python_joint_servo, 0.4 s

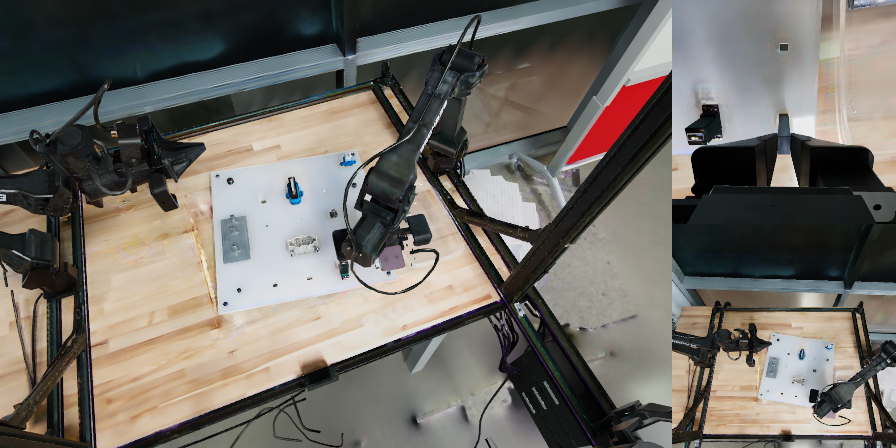R joints 38 108 79 -63 0 -44, 267 203 87, -3 -2 -100, -99 15 2, 10. Camera 494 562 856, -19 -50 -84, -94 35 0
arm.servo_j([0.657, 1.878, 1.378, -1.103, 0.006, -0.764])
arm.gripper.move(0.010)

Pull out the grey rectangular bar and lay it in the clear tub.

arm.servo_j([0.628, 1.682, 1.277, -1.108, -0.094, -0.809])
arm.gripper.move(0.000)
